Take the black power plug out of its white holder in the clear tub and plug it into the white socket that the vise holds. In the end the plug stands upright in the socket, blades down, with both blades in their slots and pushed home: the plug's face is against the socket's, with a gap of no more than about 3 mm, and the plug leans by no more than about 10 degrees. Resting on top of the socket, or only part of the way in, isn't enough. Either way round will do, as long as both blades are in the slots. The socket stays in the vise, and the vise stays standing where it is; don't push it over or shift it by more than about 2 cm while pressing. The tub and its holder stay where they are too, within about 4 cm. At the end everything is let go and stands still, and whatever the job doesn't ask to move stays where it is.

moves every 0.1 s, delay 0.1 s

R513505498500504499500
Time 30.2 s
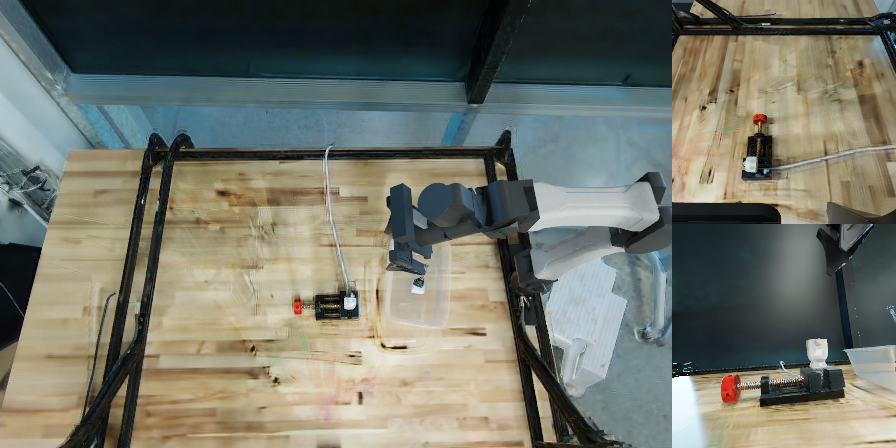C566 R529710330426567501501500600073

R525510497500508499500
R541520495499512498500
R550533495499515495500
R553543497498518493500
R552547499499519493500
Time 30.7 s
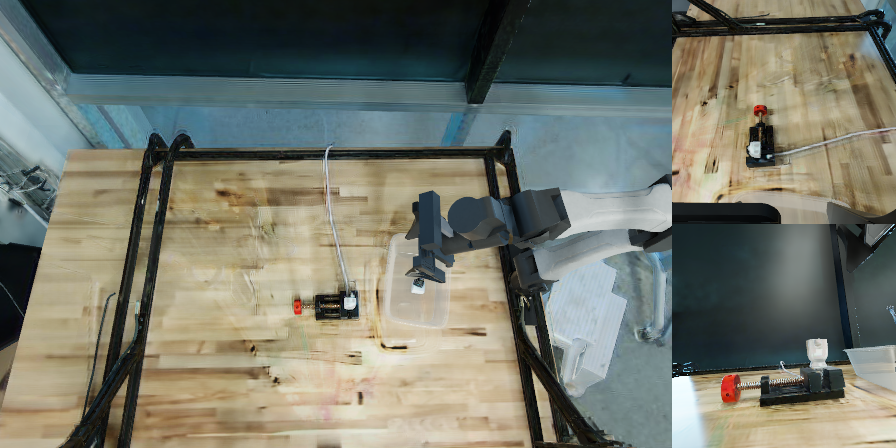C566 R541712327424565507508500600073

R548547501499521493500
R544546502499522494500
R534539504499521495500
R527534505499519496500
R515524506500514498500
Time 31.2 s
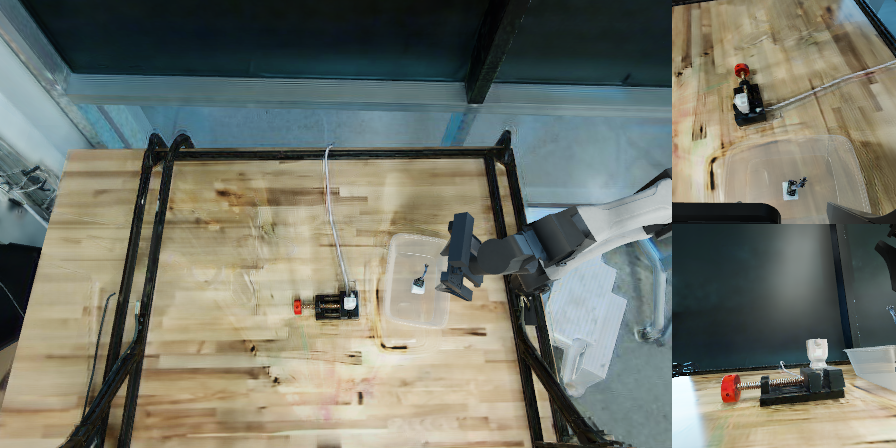C566 R558725324430569519526500596073

R510518506501510498500
R507515506501507497500
R507515504501504496500
R507515503501503495500
R507515503502502495500
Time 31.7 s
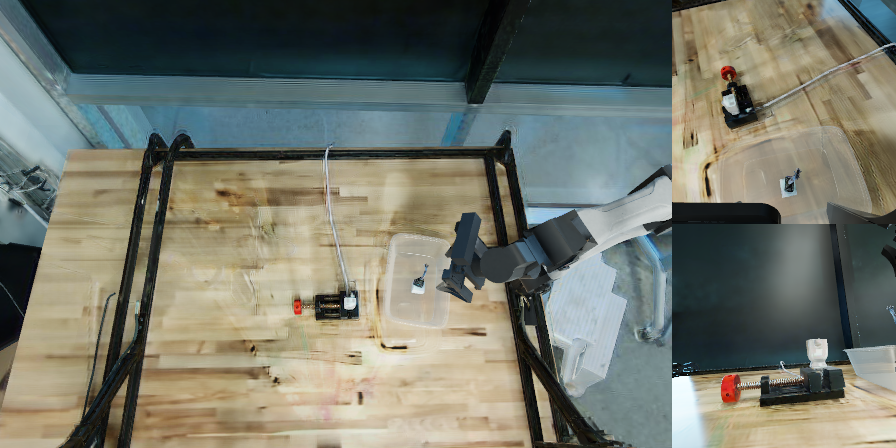C566 R560727325431568524535502594073

R506513502501501496500
R504509501
R502505501
hold
hold
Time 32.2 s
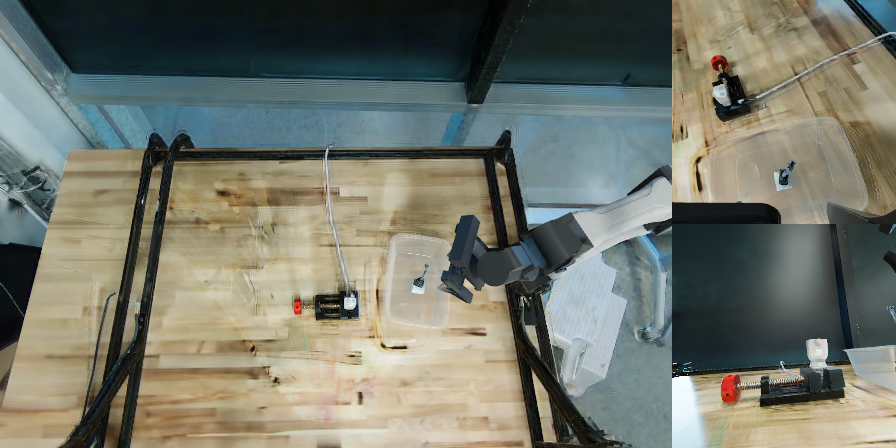C566 R561730326434570526536500593073

hold
R499512499500501500493
R497522497500502500493
R494533499500503500492
R491538500500504501500
R491539503500504500490
R491539506501504500500
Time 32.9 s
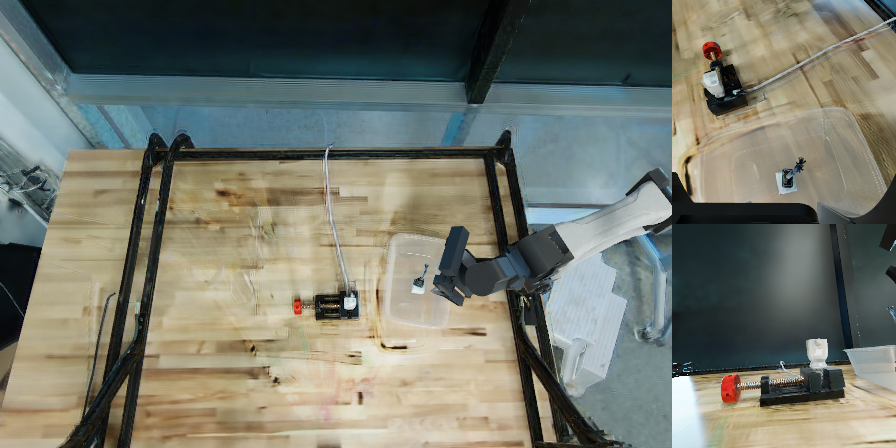C566 R559745325435571527538500592057

R491530506501503500490
R494522506
R496510505
R497503503
R497499501
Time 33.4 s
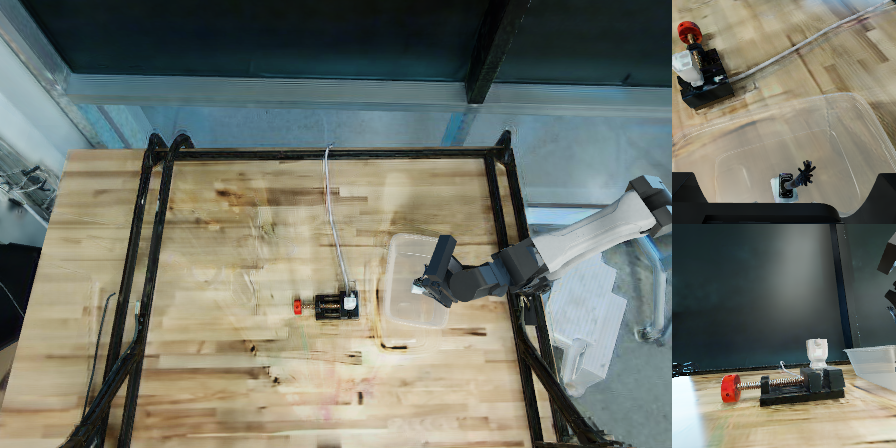C566 R557754327436571530542499591046

R497499501
R497499501
R497499501
R498499500
hold
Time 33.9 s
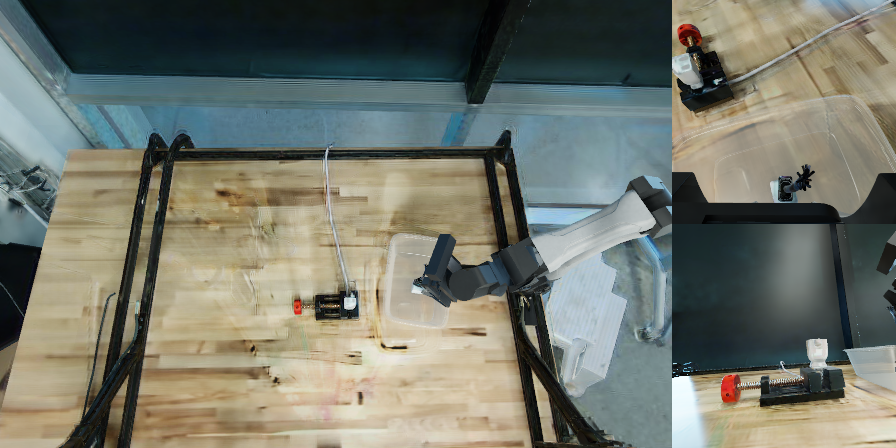C566 R556754327436571530541499591046

hold
R495504502499500500493
R491508504500501500493
R492511505500500499490
R494512505500499498495
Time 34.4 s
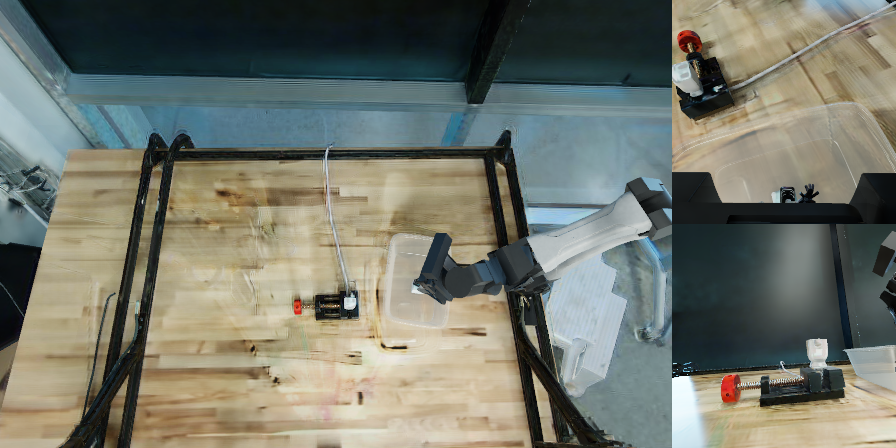C566 R553756328435570530542500591035

R497508503500499499466
R500504500500499499473
R501502499500499499483
R501502499500499499490
R501502499500499499490
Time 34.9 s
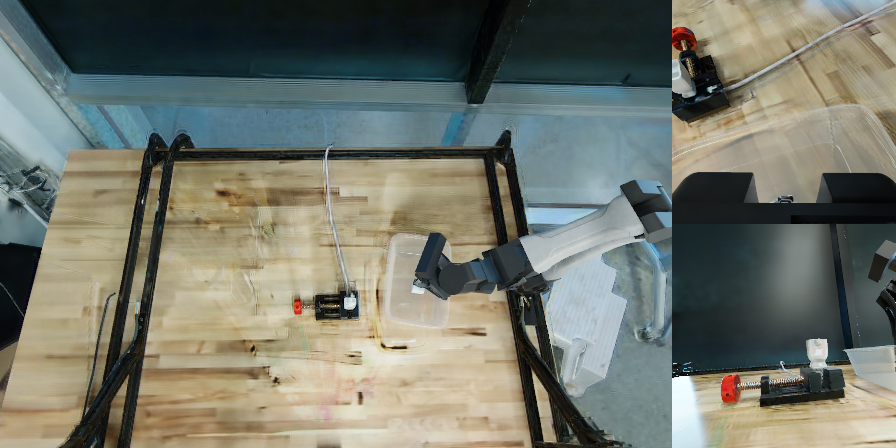C566 R552757329435570530542500591010

R501502499500500499491
R495492498499500502491
R489482496499500504491
R489472496499500504491
R489463496499500504491
R481448492498497506491
R475436489498494507491
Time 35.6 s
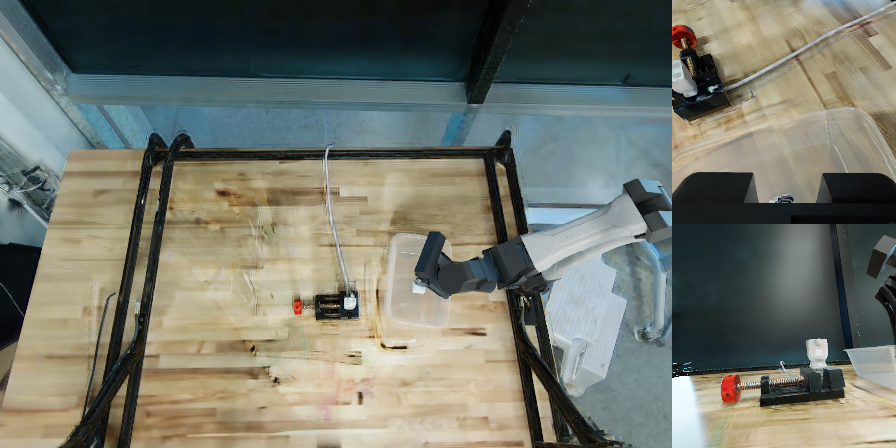C566 R552752328438572530541498591010

R460434480498488506491
R449440474498484504491
R442457470499480501491
R441469468500478499491
R441480470501478499491
